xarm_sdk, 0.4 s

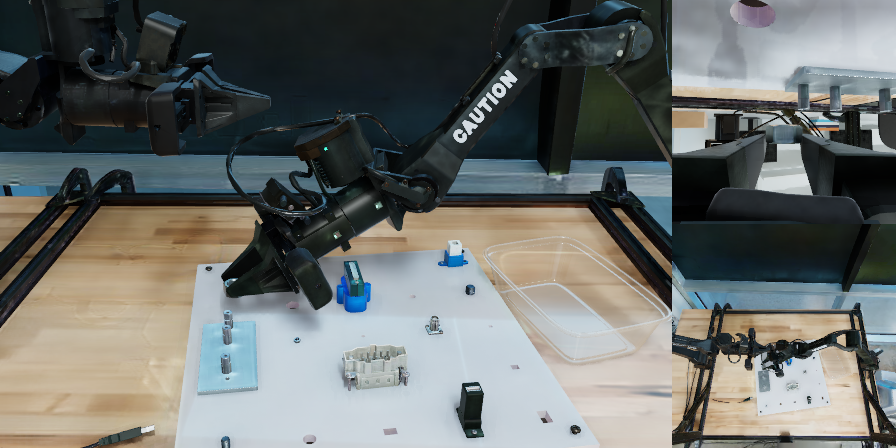R 578 13 81, 86 31 -42, -33 94 1, 27. Camera 464 643 464, 0 -90 -44, -100 0 0
arm.set_servo_cartesian([578.2, 13.4, 81.2, 179.1, 65.4, -161.4])
arm.set_gripper_position(285)

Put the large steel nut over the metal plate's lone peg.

arm.set_servo_cartesian([575.2, 67.5, 82.1, 178.6, 64.2, -173.0])
arm.set_gripper_position(118)
